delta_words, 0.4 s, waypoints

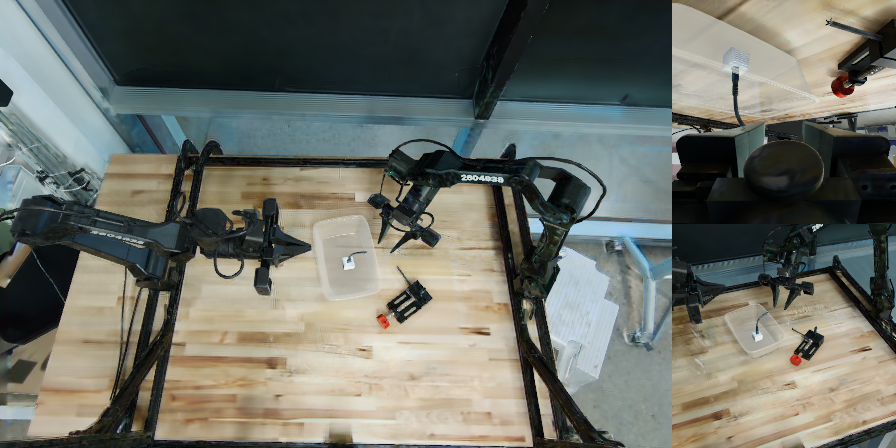R 124 912 367, -51 60 -62, 78 1 -63, 33. Camera 1026, 0 91 42, 100 0 0

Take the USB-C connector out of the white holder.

R left 67 down 25 away 20 tipaway 2 ccw 6 tipright 3 close 2
